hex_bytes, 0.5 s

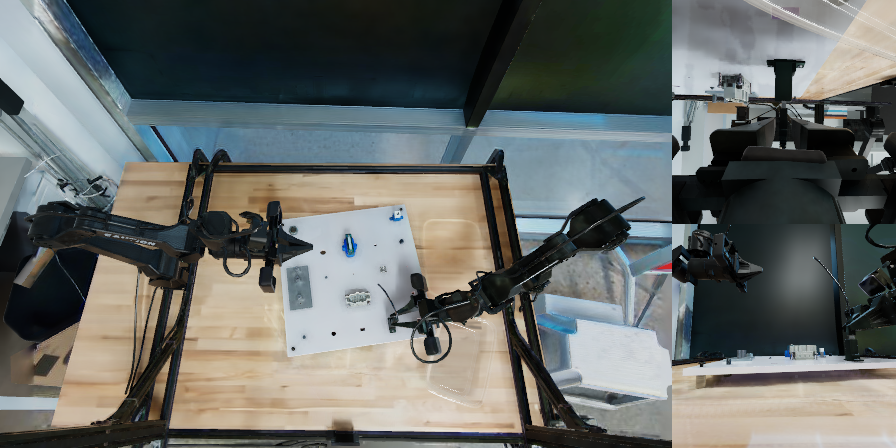R 142 939 180, -90 43 -10, 12 2 -99, 17. Camera 1034, 0 91 42, 100 0 0

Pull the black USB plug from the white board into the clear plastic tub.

84A7F381E800800800FFF
